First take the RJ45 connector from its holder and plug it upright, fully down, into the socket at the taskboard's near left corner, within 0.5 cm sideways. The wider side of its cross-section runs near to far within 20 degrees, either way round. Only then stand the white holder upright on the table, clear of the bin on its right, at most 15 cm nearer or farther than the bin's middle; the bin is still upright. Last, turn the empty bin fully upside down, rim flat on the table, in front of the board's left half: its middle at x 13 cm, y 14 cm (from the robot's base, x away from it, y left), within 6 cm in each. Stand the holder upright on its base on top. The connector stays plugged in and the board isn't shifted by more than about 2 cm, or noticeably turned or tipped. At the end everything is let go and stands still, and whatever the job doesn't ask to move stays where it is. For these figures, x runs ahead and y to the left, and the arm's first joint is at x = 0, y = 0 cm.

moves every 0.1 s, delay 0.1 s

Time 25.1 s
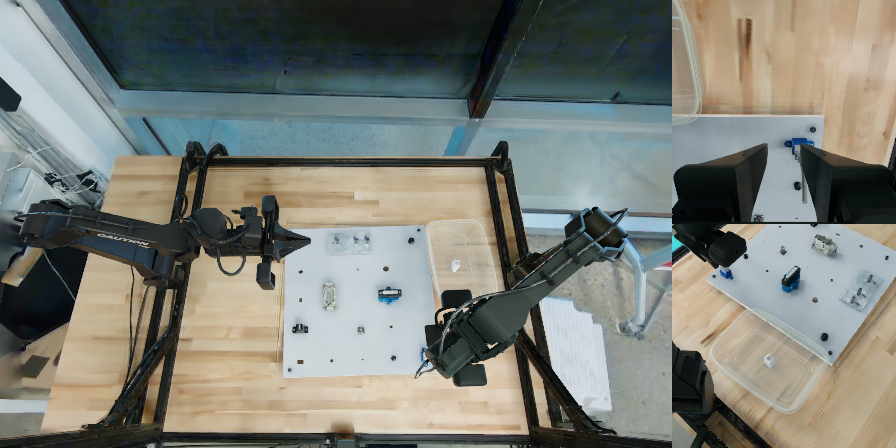C566 R568728284499600502501502400029

R510503523501501500500
R506504523500502500500
R505506530500503500500
R506507537500504500500
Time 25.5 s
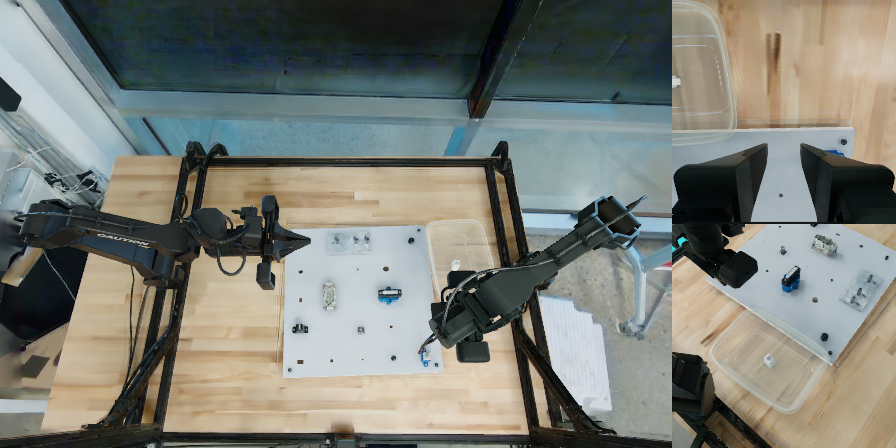C566 R571729294499600502498502400029

R504505525
R504505525500502500505
R504506531501502500505
R505508537501504500500
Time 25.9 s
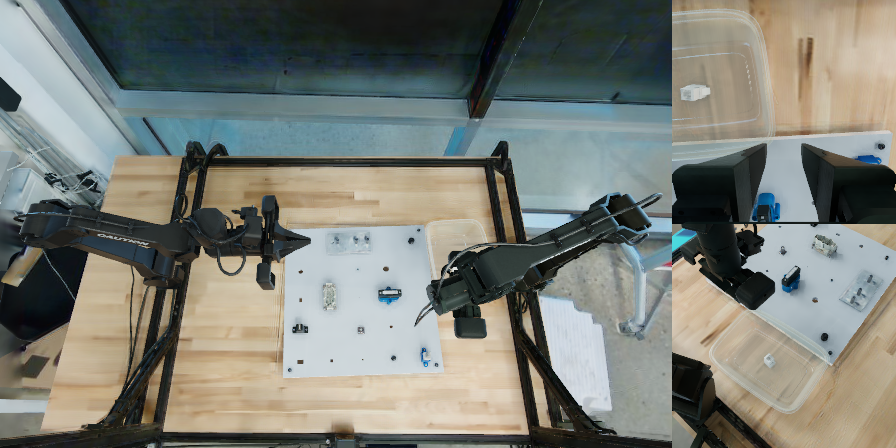C566 R573731306500600502495502400033

R504505525
R504506525500502500500
R505508530500502500500
R506509535500503500500
